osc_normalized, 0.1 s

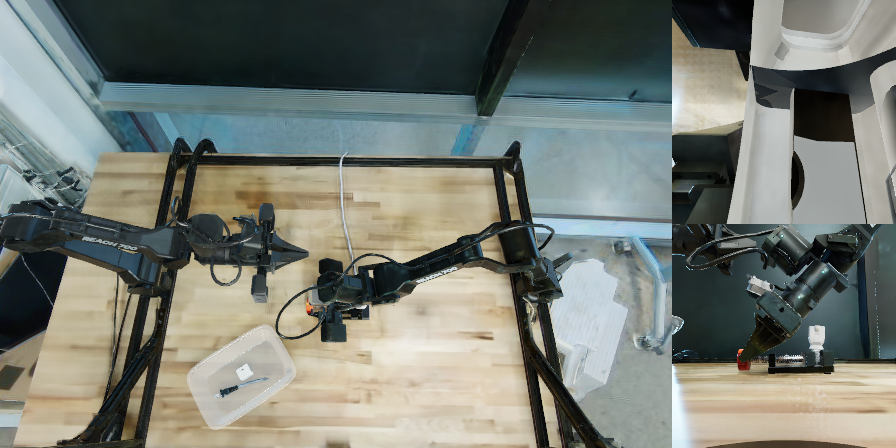R 531 51 30, 68 0 -74, -6 100 -5, 36. Camera 472 295 1025, 1 -42 -91, -100 -2 0

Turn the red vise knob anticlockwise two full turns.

[0.000, 0.000, 0.000, 0.195, 0.006, -0.214, 0.30]
